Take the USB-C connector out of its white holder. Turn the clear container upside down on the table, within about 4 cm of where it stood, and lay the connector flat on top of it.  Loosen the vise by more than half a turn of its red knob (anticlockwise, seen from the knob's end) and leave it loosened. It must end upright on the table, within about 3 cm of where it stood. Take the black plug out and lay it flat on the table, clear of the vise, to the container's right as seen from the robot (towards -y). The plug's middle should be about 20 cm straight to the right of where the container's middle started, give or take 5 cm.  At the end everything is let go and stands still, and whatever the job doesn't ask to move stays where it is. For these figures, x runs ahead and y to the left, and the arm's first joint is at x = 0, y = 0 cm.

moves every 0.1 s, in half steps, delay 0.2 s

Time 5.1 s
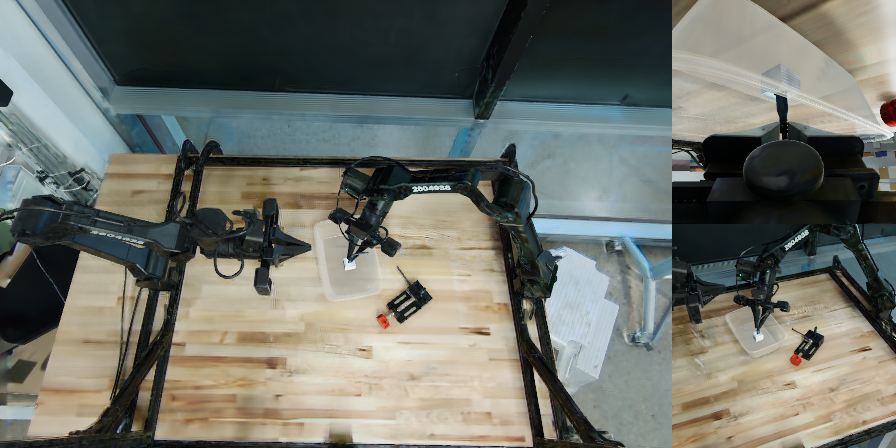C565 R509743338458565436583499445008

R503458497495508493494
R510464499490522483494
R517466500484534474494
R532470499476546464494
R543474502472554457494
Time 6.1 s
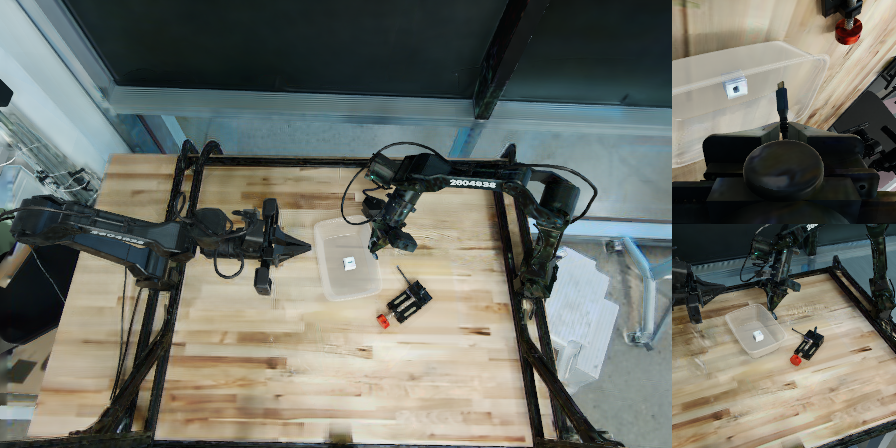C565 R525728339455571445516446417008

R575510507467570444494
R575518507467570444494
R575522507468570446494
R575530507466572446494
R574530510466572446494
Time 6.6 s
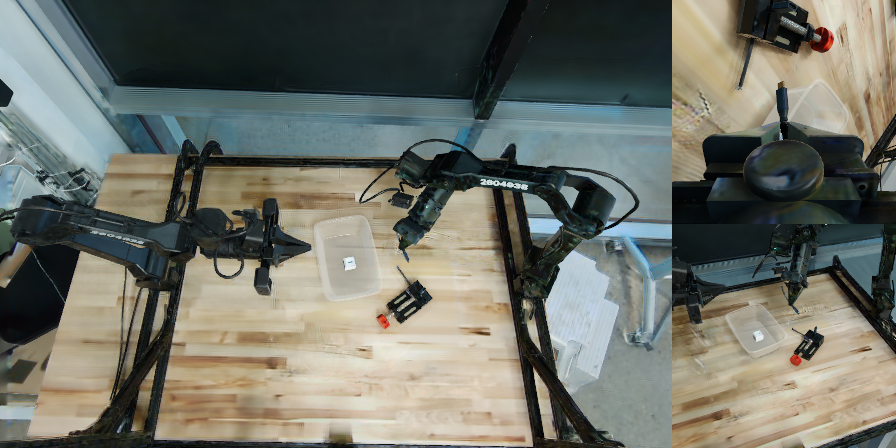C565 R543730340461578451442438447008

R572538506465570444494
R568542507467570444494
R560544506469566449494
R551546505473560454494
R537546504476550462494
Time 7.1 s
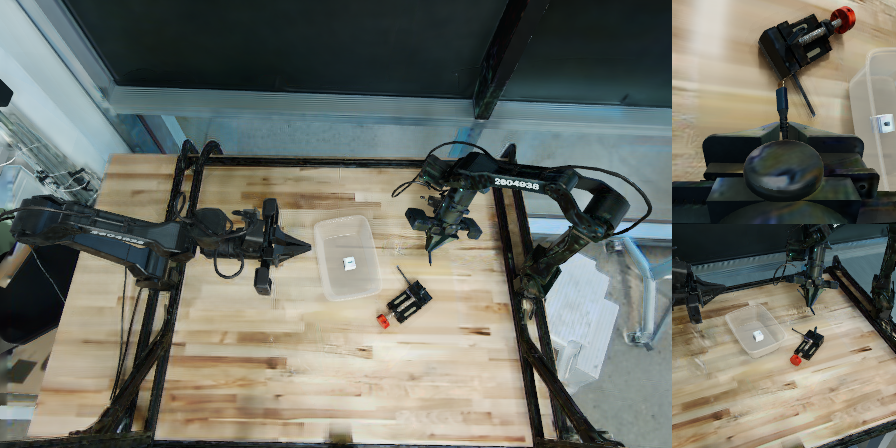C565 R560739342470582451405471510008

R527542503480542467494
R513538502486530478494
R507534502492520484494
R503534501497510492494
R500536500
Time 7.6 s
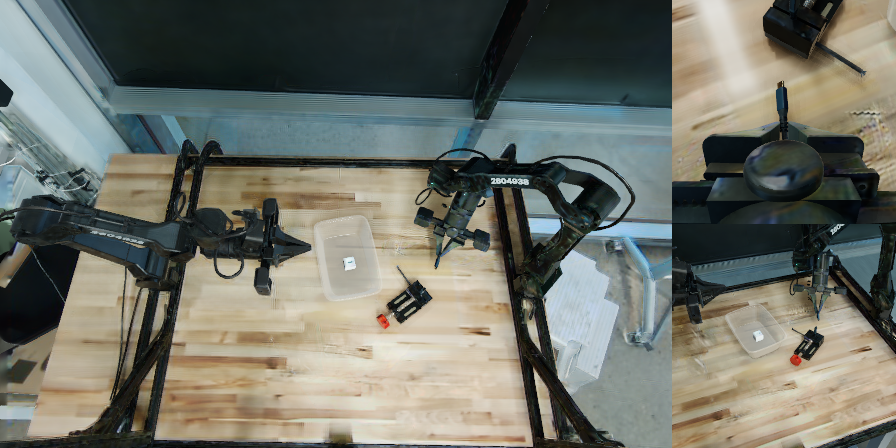C565 R566749343475581448410499543008

R500524500500500500524
R500508500498500501524
R498500501500500500518
hold
hold
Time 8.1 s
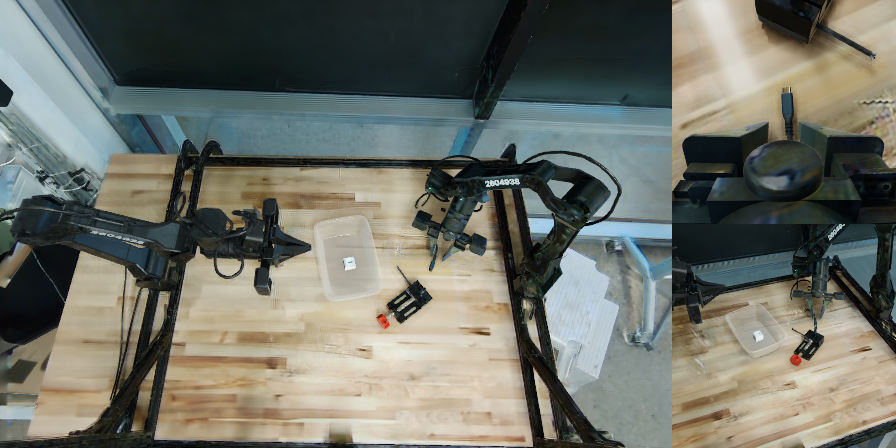C565 R566753343475582448410500544030

hold
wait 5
R503476503
R505452507
R493432511496490508500
R481424513495480515500
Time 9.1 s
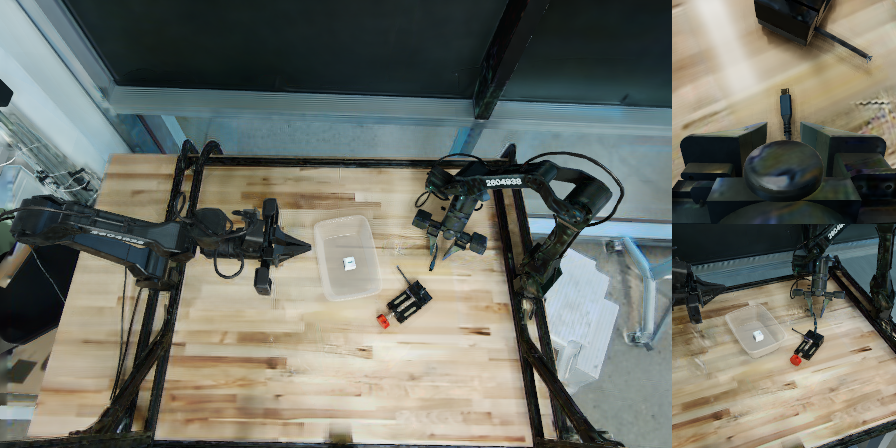C565 R566749344475582448410500544030

R443428525490468525500
R411436532488460532500
R386456538489462534506
R380474539490466531506
R384496537490474525500
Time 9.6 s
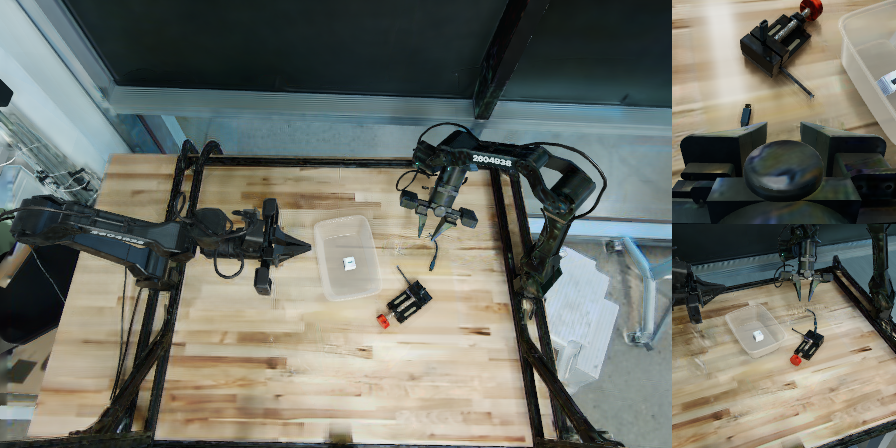C565 R550733351473571435404482520032

R390510537492480520500
R414518527494486513500
R435520521497492510500
R467512510
R490504501
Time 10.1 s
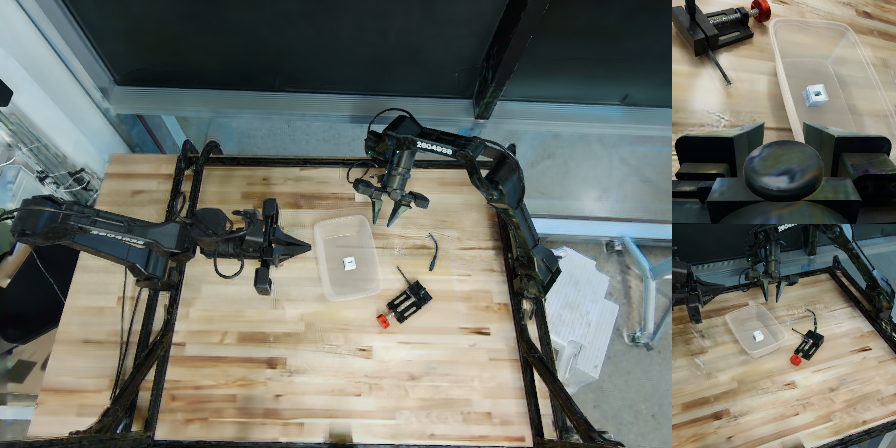C565 R526736359474563427405468506035

hold
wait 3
R497516484
R493532469
R489538464
R487534464
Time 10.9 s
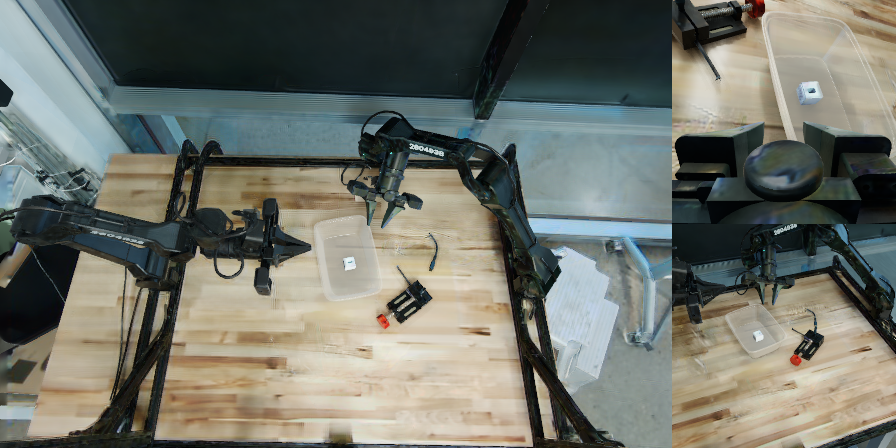C565 R524740356474563427405468506035

R493520479500500500466
R498506494500500500466
R500500500500500500478
R501498502500500500494
R500500500500500500495
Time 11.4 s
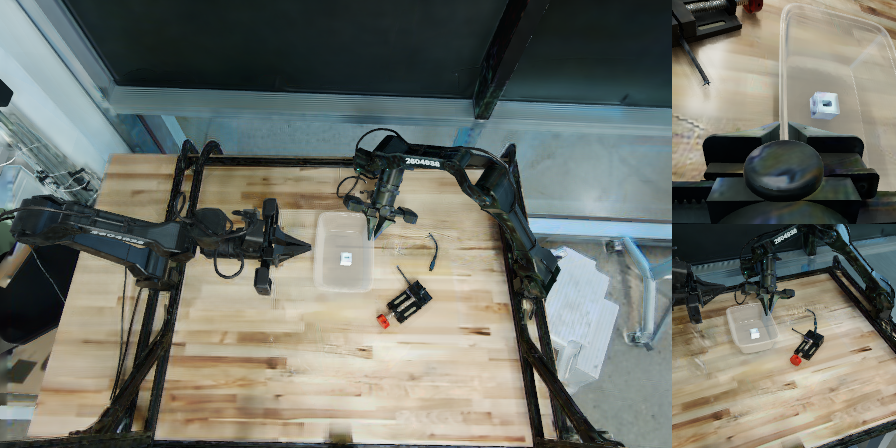C565 R523744352474563427406468506007

R498500501500500500495
hold
hold
hold
hold
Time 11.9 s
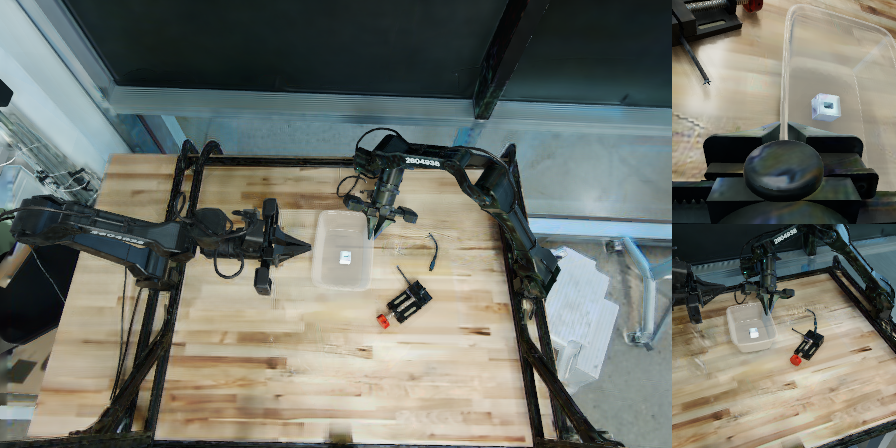C565 R522744352474563427406468506007

R500482500503498503495
R502468499505498507495
R496464501516492522495
R493472505527488535495
R487472507536484547495
R482470509542482551495
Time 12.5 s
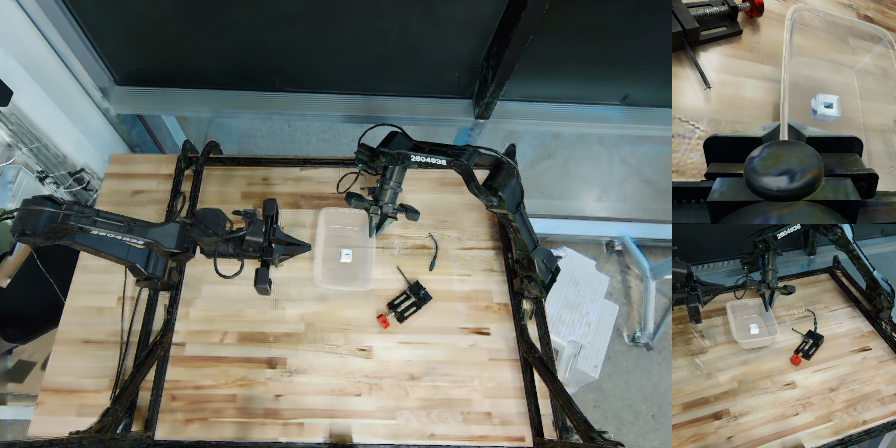C565 R523739352471565430408460501007

R480470509542480553495
R480472509542480553495
R478472510542480553495
R478472510543480555495
R477472508543480555495
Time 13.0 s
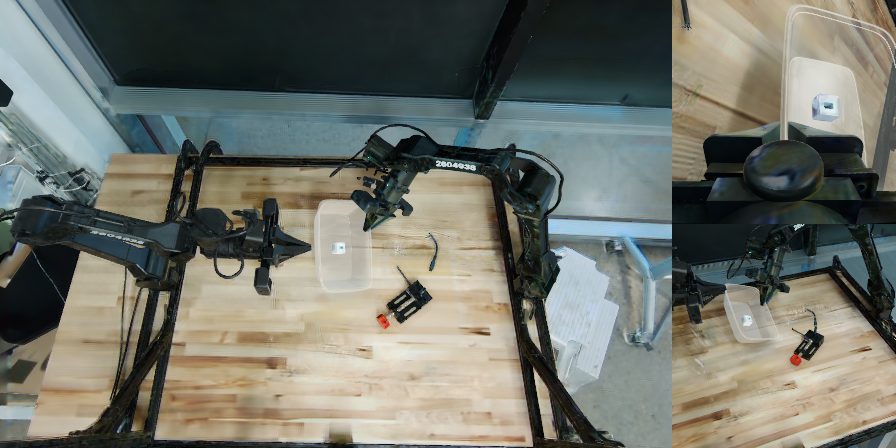C565 R518732354448568449441428464007

R480474509542482553495
R478474510542482553495
R476472509543480555495
R477474508543480555495
R479476507543480555495
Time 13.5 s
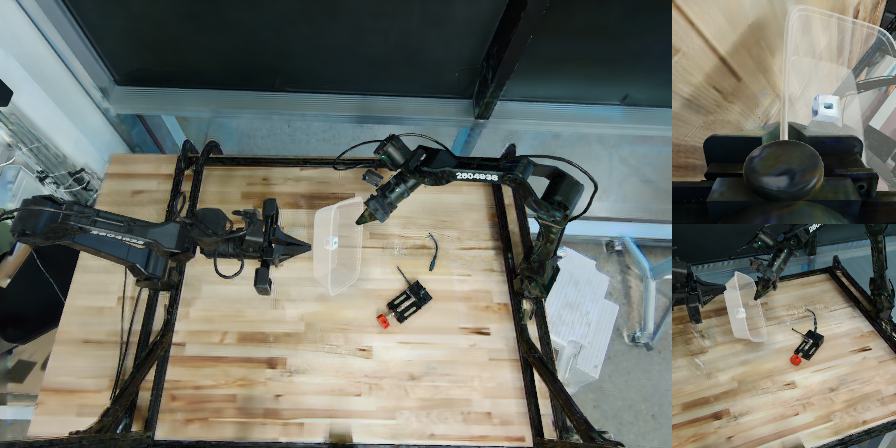C565 R512727356426555461485429431007

R480480509540480554495
R479480507542480553495
R481484507542480553495
R481486507543480555495
R482492504543480555495
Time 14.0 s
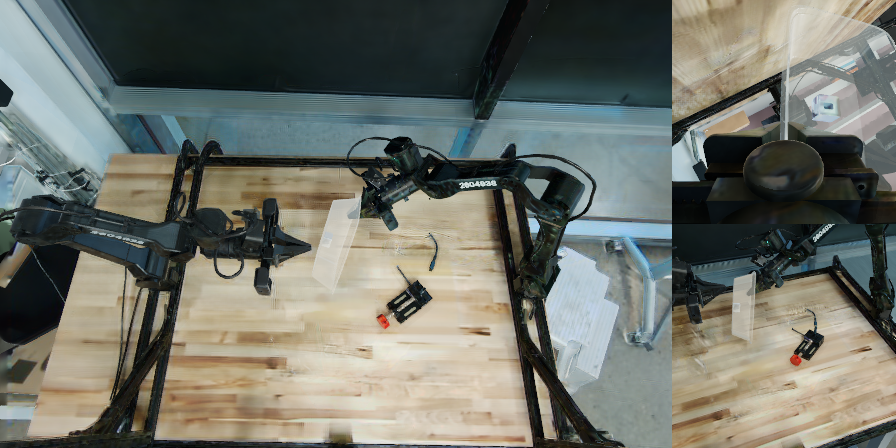C565 R506722358413529462526461412007

R483496506542480553495
R486506503539482550495
R491514503536484547495
R494518502528488537495
R496520501520490527495
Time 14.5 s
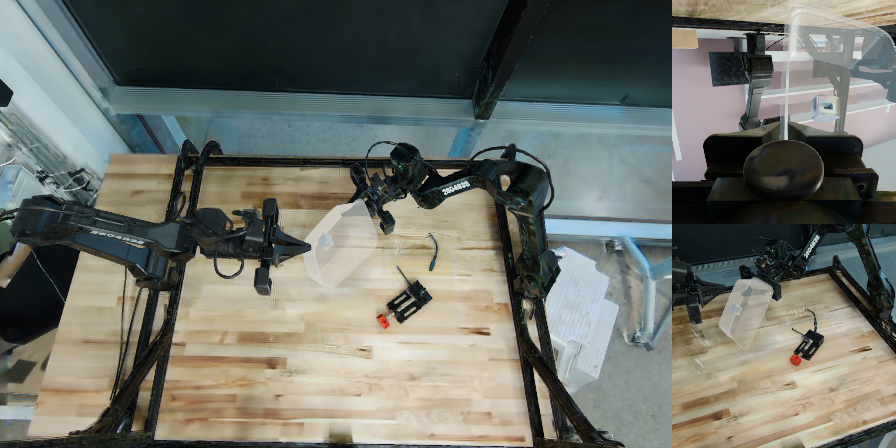C565 R502723360412503452548510413007

R498526501511494513495
R499528503
R499518503
hold
hold
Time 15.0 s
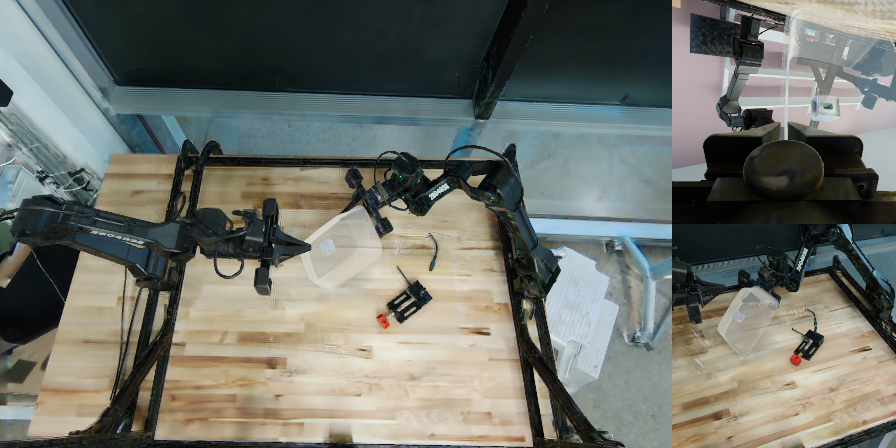C565 R502729360415498448550522416007

R500496500
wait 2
R500500500499500498540
R500500500500502500540
R500502500500502500531
R500500500500500500511
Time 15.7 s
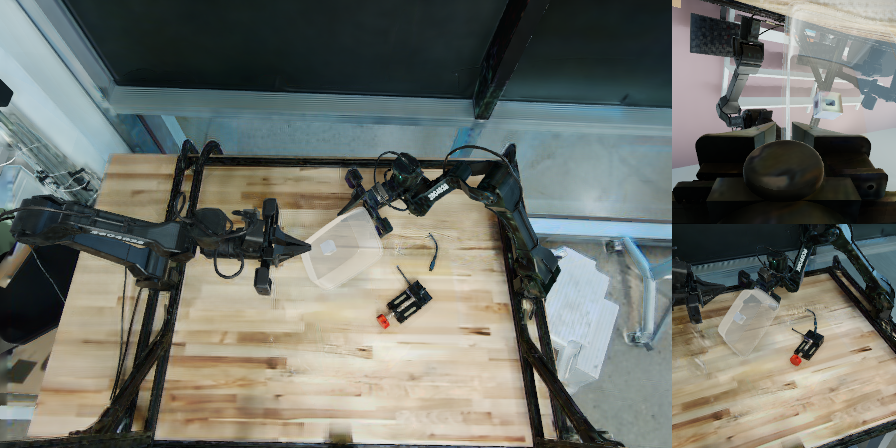C565 R502729360415498448550523416035

hold
hold
hold
R511514502499500490500
R523530505499502479500
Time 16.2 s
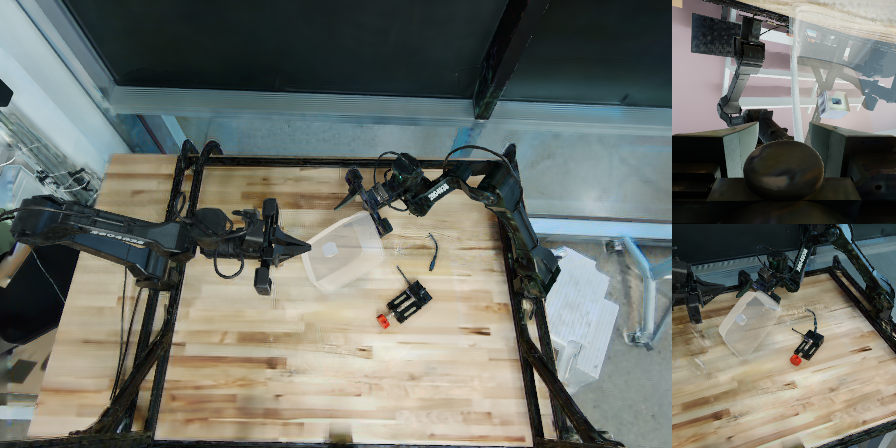C565 R502729360414498448550523416045

R531538508501502472500
R532540508500500470500
R528538507500500477500
R524540508501502478500
R522542509501502480500
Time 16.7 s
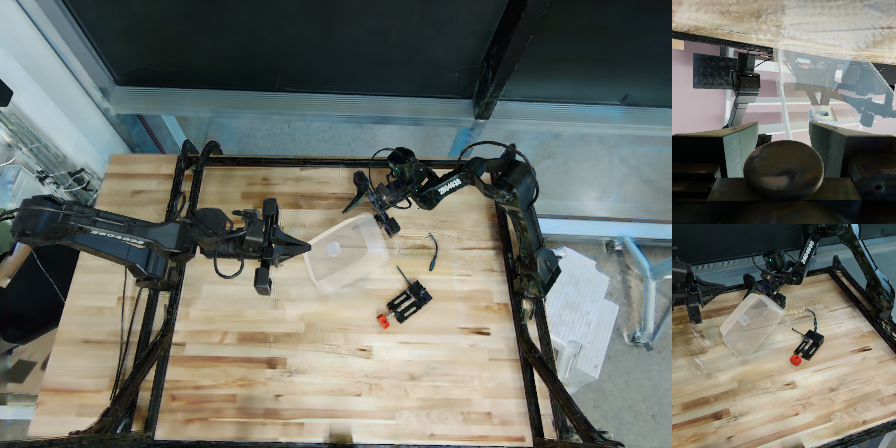C565 R509737361415515449553512416045

R522542509501502480500
R525538510500502483500
R527538516500504481500
R529536517501504480500
R532534518501504480500
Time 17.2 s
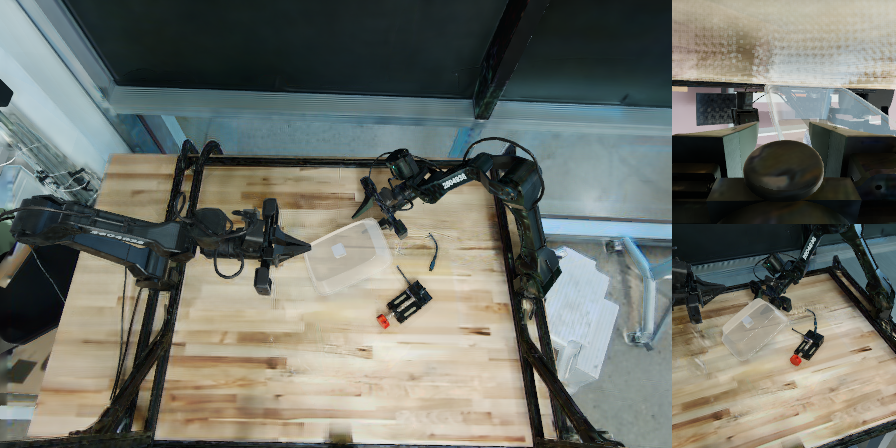C565 R515747364418529450552502415045

R535526520503504486500
R538518523505502490500
R538510523504500492500
R538506523502500495500
R535502520
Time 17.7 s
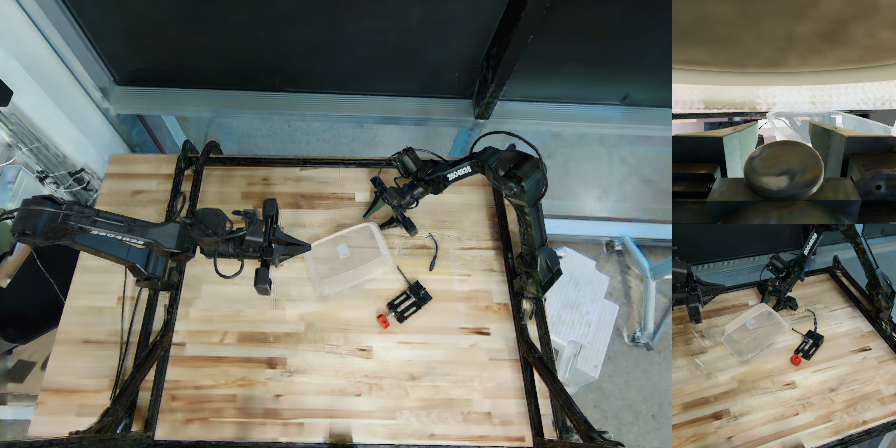C565 R524754368422540452551498414045

R533498522
R519498512
R506498504
hold
hold
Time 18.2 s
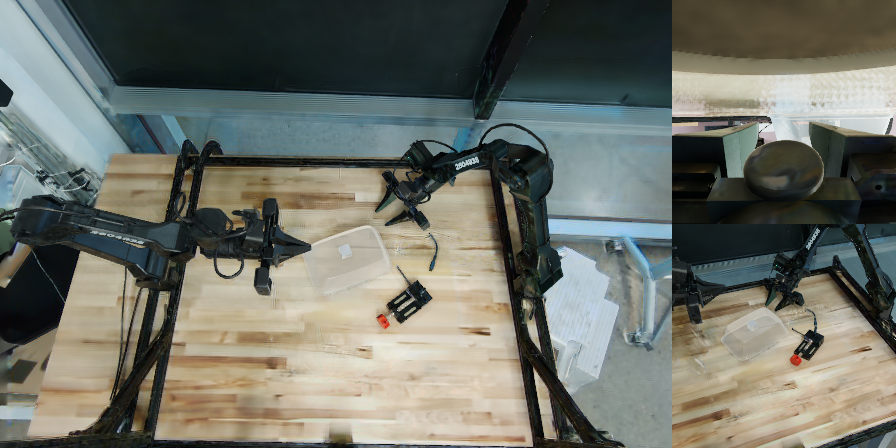C565 R530754372422541453551499414045

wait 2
R515488507503498497500
R531480515505496496500
R550478503515482488500
R565484485525470480500
R581486458536458475494
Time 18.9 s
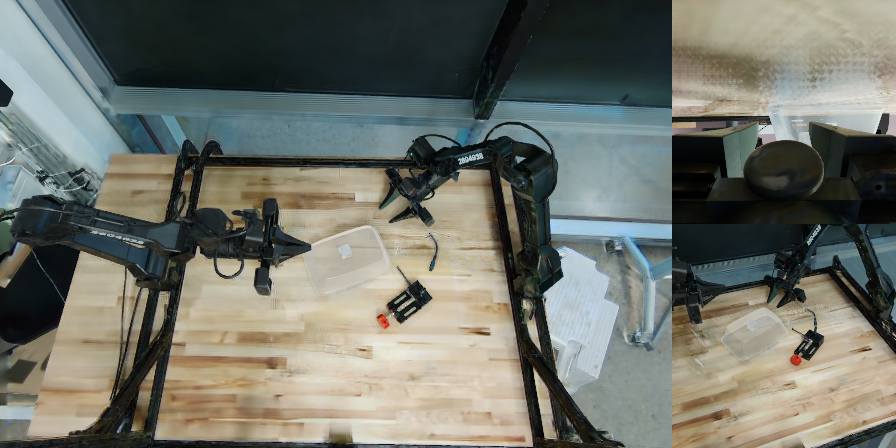C565 R535750374425545452554500416045

R594492441538454469494
R595496426540452464492
R592498418543450466495
R577502417538454469500
R560502425533458473500
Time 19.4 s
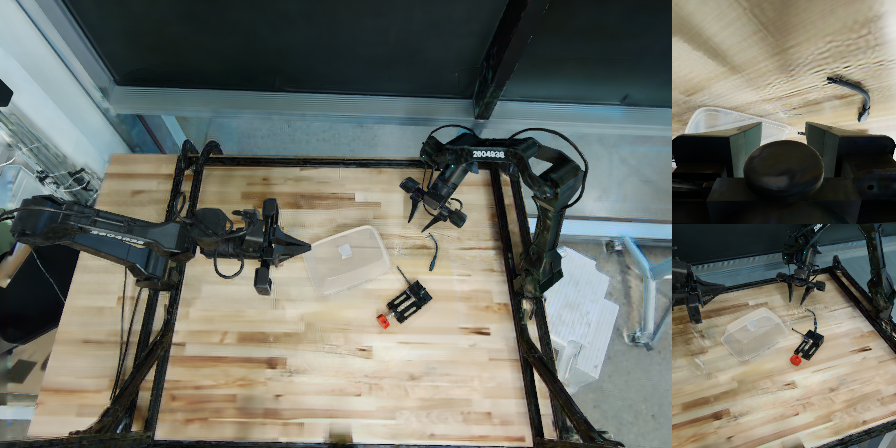C565 R557747358463577448585505447036

R535500437527468480500
R518500449522476484500
R505500473510488492500
R503500490
hold
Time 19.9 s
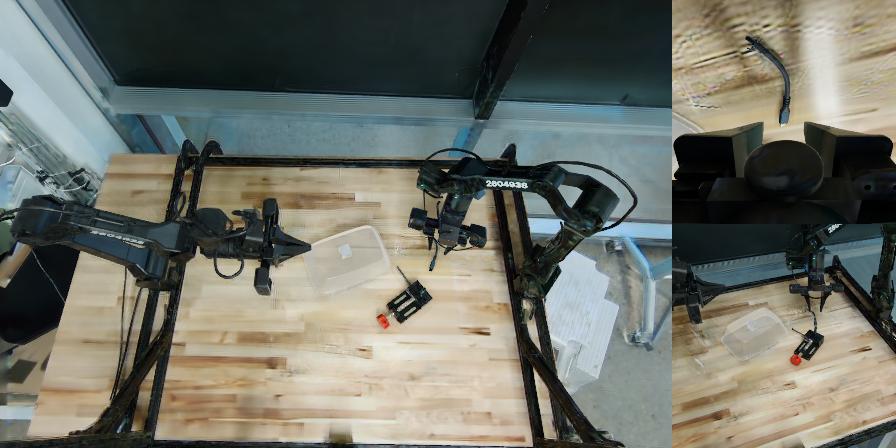C565 R566747345488590459596500471036

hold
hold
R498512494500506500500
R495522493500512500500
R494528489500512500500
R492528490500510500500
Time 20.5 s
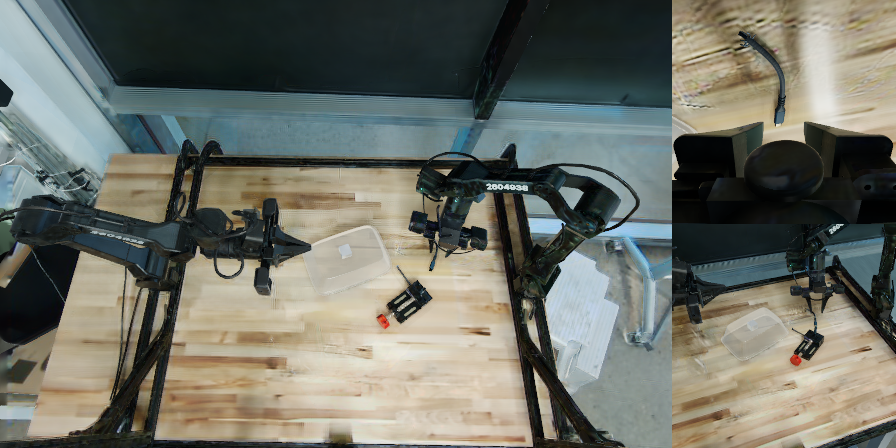C565 R566749344487591460595499468036

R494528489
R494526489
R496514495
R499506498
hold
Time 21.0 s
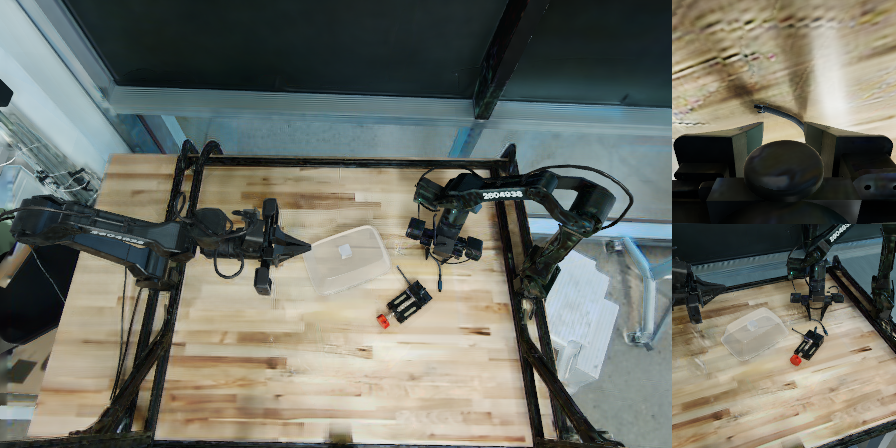C565 R564755341486591461594500465036

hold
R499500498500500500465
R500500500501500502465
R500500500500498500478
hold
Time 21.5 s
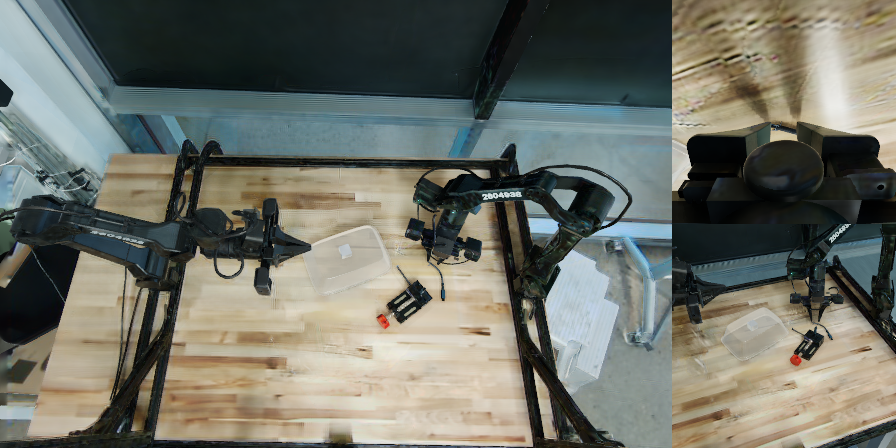C565 R565755341486591461594499465003

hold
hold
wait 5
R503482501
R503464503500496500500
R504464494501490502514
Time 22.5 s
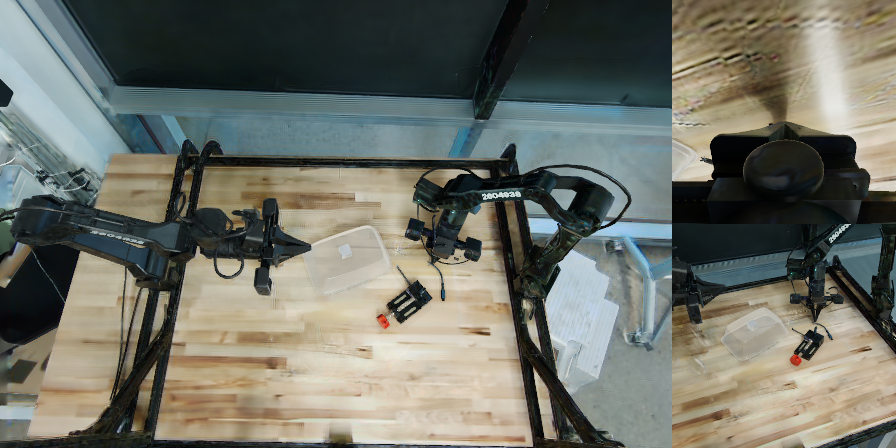C565 R564754341486591460594499465000

R506472481501484502512
R509484467500480500524
R509488459500478500515
R512494445500478500517
R512496438500480500509
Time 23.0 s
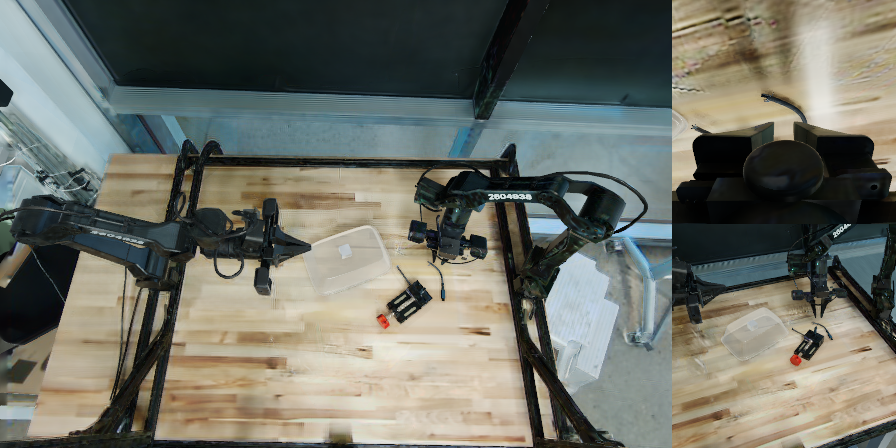C565 R566748336491591459598500478025

R510498439500484500505
R508500444500488500500
R506500468
R501500491
hold
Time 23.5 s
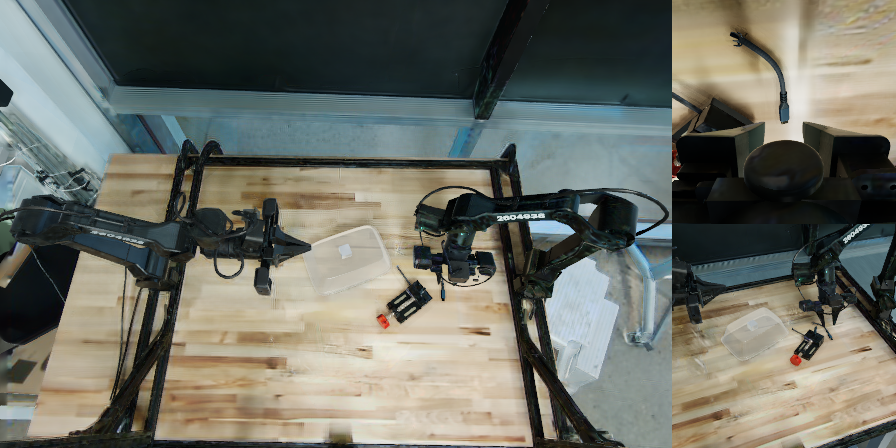C565 R569747323497591458600499491034

hold
hold
R498512494
R496526489500496500500
R498532488
R498530488500496500500
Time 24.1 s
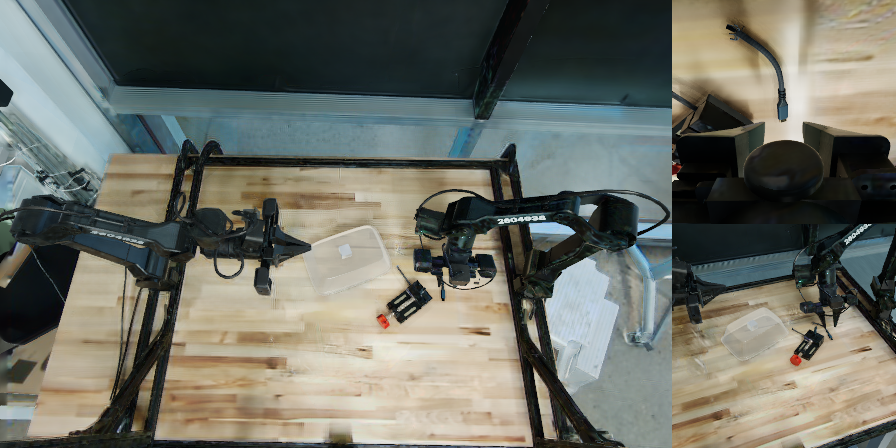C565 R569750322497591458600499492034

R498530488
R498528488
R500516494
R499506498
hold
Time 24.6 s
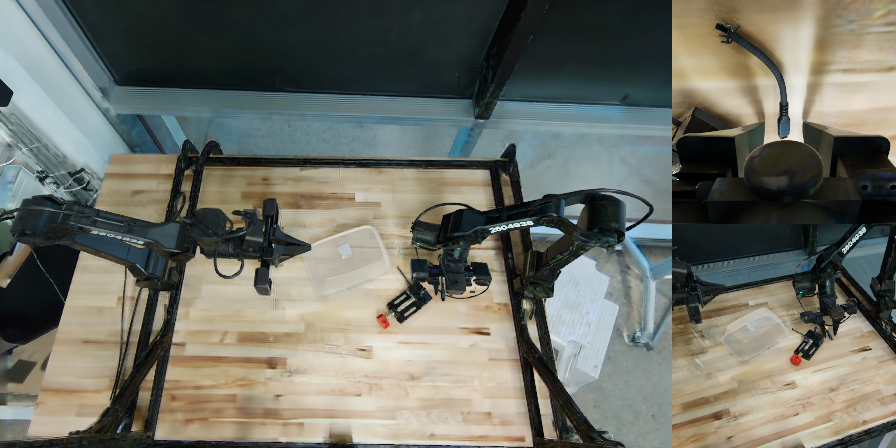C565 R568756320498591458600500494034

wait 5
R502496499
R500494500
R498496501501500502467
R498498501501500502467
R498498501501500502479
R503500501500500500491
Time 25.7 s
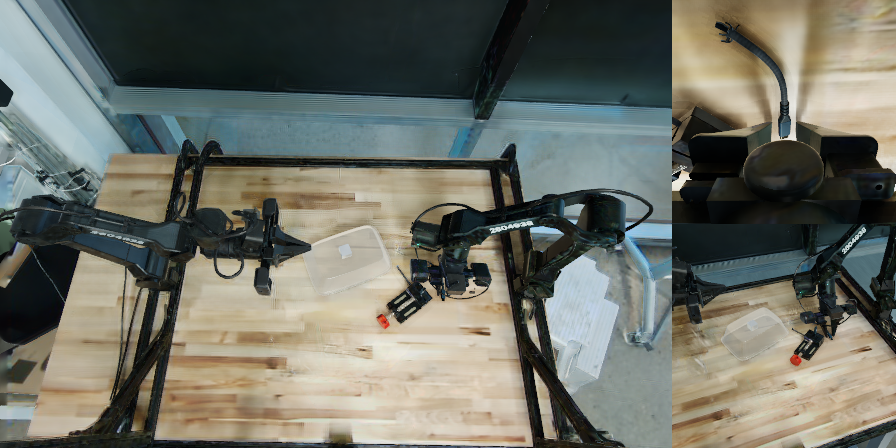C565 R569756319498591458600499494010

R498500501500500500491
R500500500500500500491
hold
hold
hold
hold
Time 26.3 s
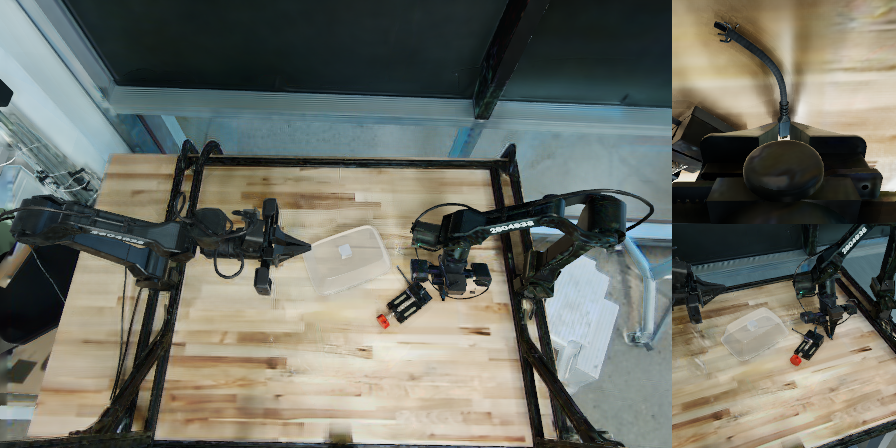C565 R569756320498591458600500494010

R502476499500506500491
R500450500502510499491
R490424512506530498491
R476410521509548497491
R441414532508562497491
R410428539506566500491
R387446540503560501491
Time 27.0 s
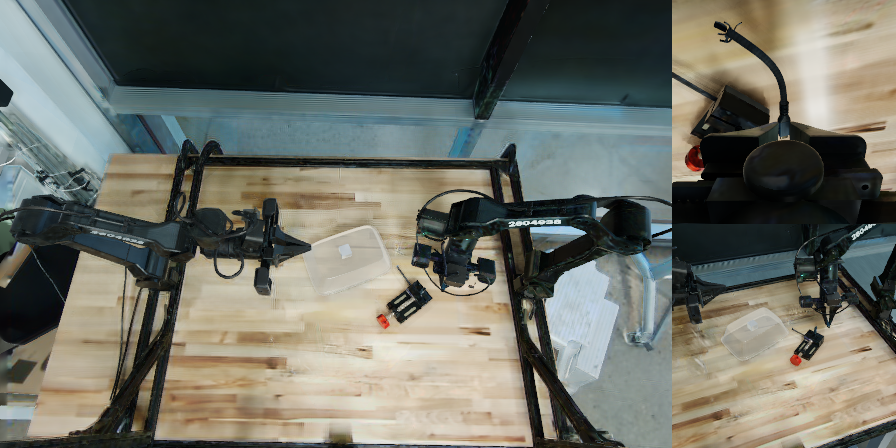C565 R563738323489593465594498465010

R380458539501554504491
R377472536499548504491
R374478532498544505491
R371488531496542506491
R371494531496540506491
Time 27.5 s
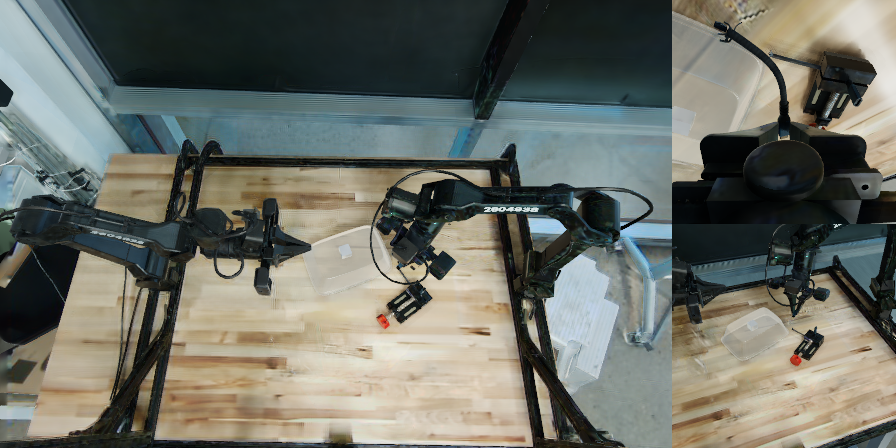C565 R533730333474594476567500426010

R378506527494538506491
R387514523494536506491
R421528516494528506491
R451538511496522506491
R479542506496512501491
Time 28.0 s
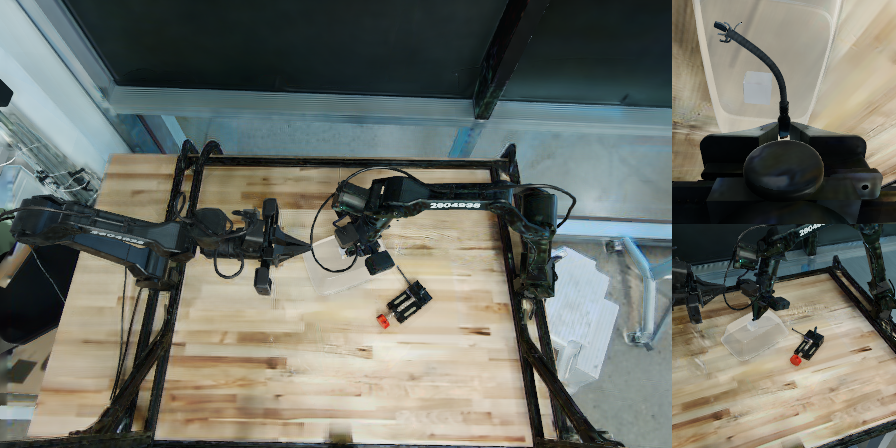C565 R505733338463591483541499409010

R492536503
R500518500500500500521
R500506500501500502521
R500500500500500500517
hold
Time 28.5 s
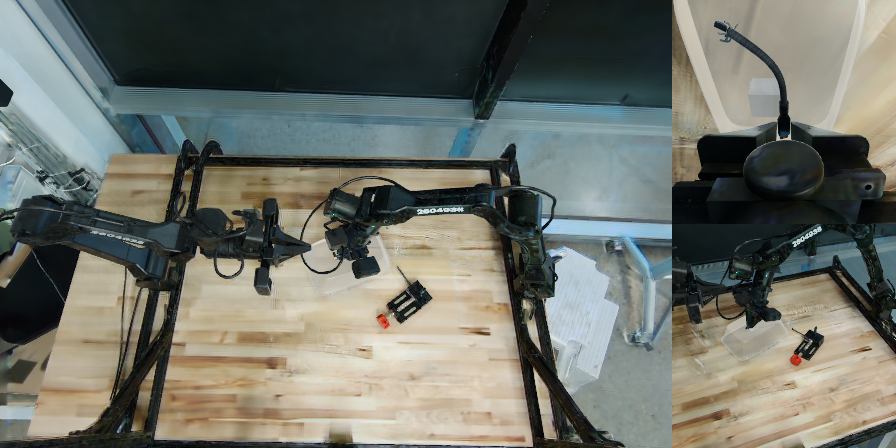C565 R503740339462591484536499407027

hold
hold
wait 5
R502478499
R504456501
R520448484499492496506
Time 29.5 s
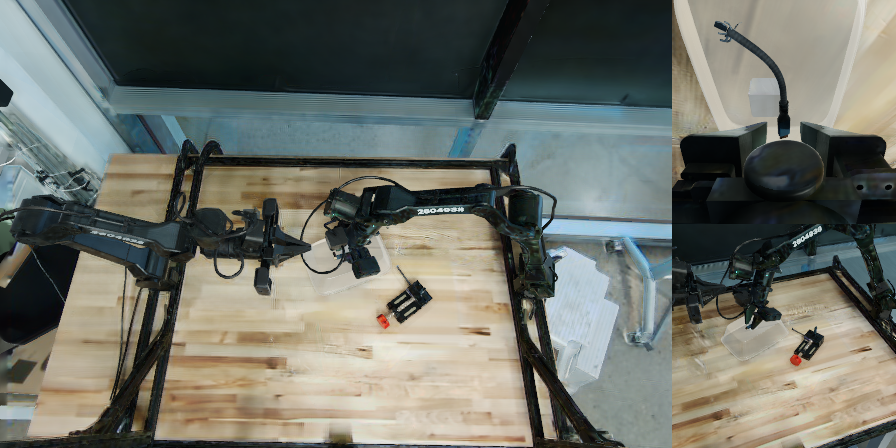C565 R503739339462591484536499407030

R535450466497484491505
R556482436495478485511
R567506414493476486509
R574530404495478485509
R573534406495482487505
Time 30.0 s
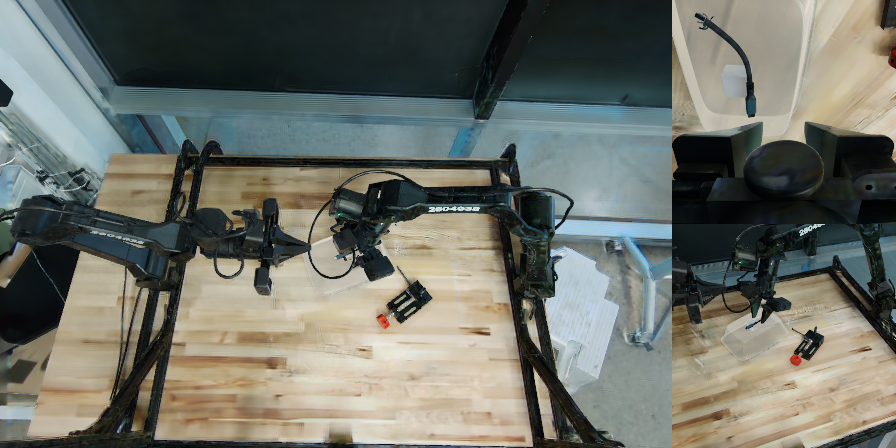C565 R513731328472593476548492413042

R566534413497486491500
R561534421497490492500
R546528439498494494500
R536520451
R519510476
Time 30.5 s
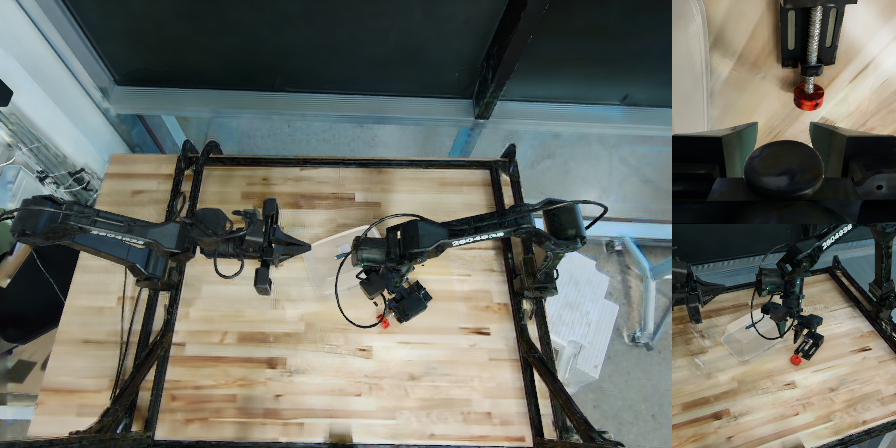C565 R529739307484594471557485419046

R506502494
R501498502
hold
hold
hold
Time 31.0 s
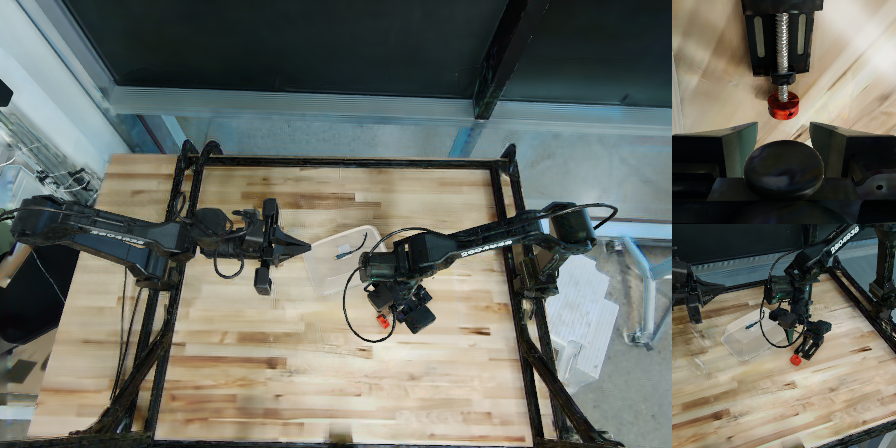C565 R531740305483594471557485419046

R499504498513500506500
R499510492523500511500
R500518489540502517500
R500522487549506523500
R501524485556506527500
R499522485559508530500
R497522486552506526500
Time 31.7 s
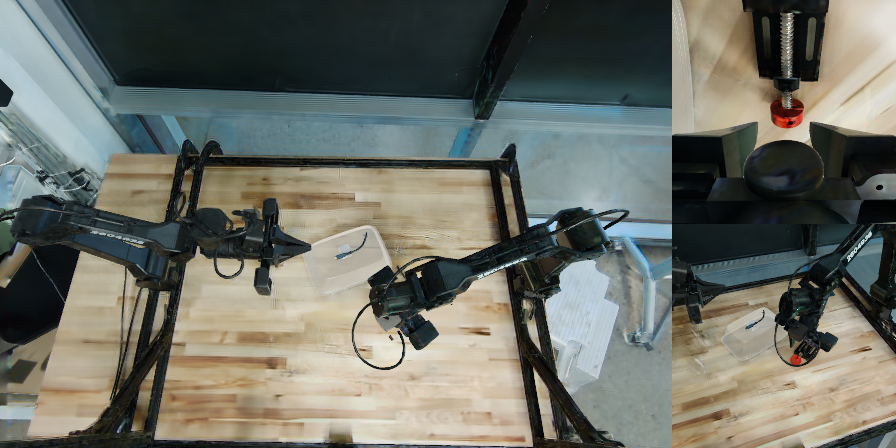C565 R532744302468595504556523421046

R497524491545504520500
R489528500526502512500
R484534510513502506500
R488522508503502501477
R497508503502500499477
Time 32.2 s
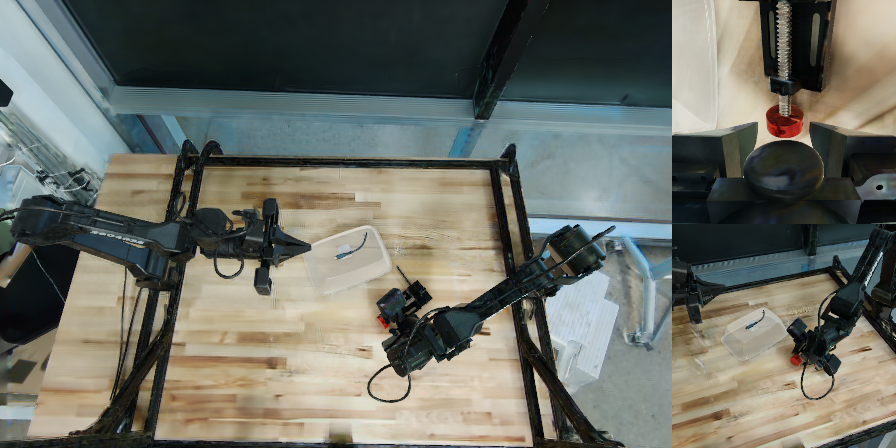C565 R530751301454582534548555432046

R500500500502500499485
R500502500500500500489
R498500501500500500489
R500500500500500500489
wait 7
R498500501472500480490
R499500503445498458490
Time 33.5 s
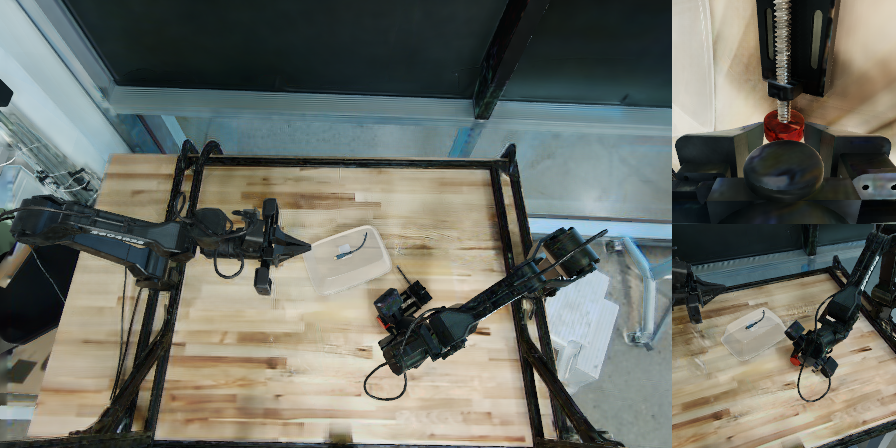C565 R529752302455582535549556433035

R498498501429496449490
R501500497427496450490
R502500499429496451490
R502500499429496451490
R502500499458498471514
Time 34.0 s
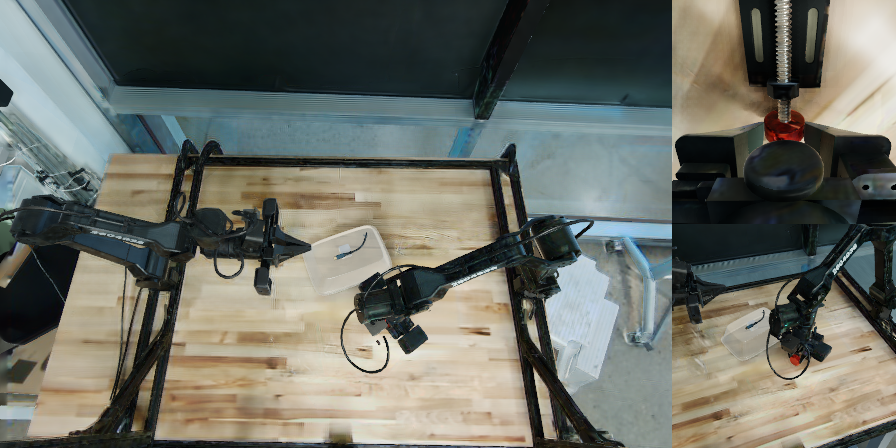C565 R529752302492598483557490419035

R498498501486500490511
R499500496530500519508
R497498499557502541500
R497498499569504552500
R500498500569504552500
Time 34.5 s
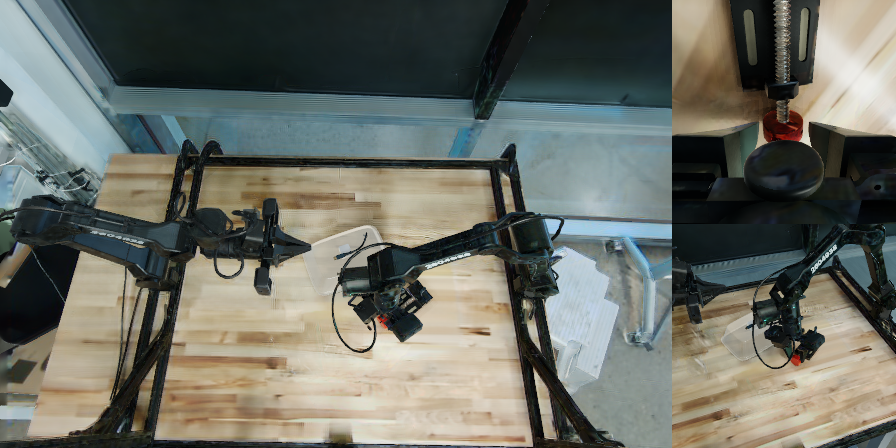C565 R529752301493598483559490420044

R500498500571504551500
R502498499571504551500
R500496500541502532500
R501498502514502510500
R498500501497502499478
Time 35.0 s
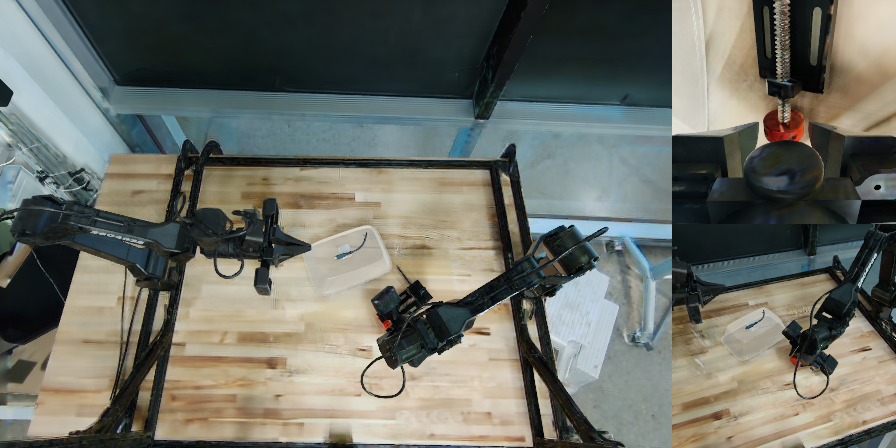C565 R529751302453581536548557433044

R501500497498500501478
R498500501472498480487
R499502503445496458489
R497498499429498449489
R503500497429496449489
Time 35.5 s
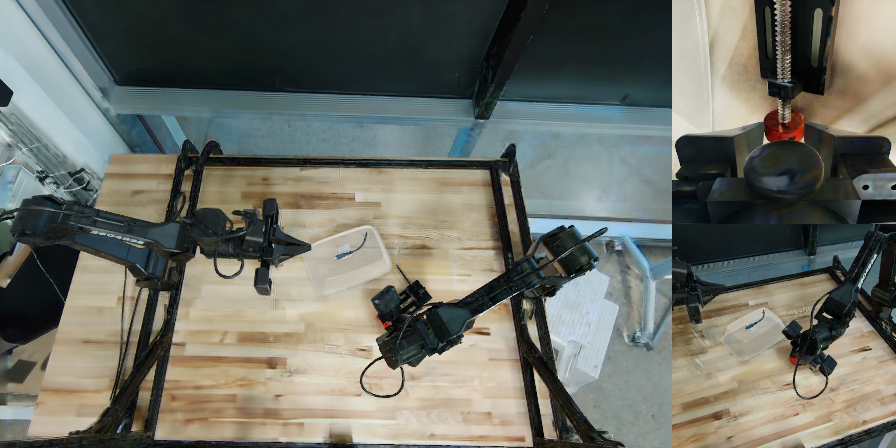C565 R529752302466592519554535424035

R502500499429496451490
R502500499429498451490
R501498497458498471514
R500498500486500490511
R499500496528502520508
